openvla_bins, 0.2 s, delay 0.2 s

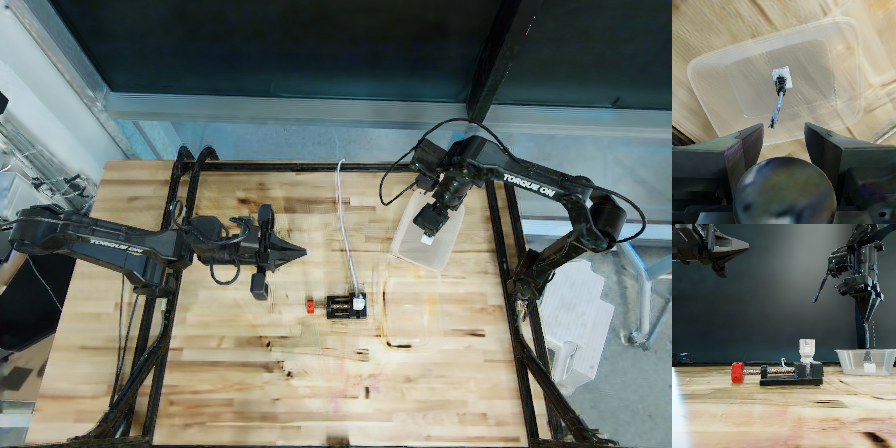R 247 -25 992, -4 42 91, -62 70 -35, 35. Camera 1043, 0 -42 -91

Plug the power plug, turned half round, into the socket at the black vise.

129 132 136 128 128 128 111
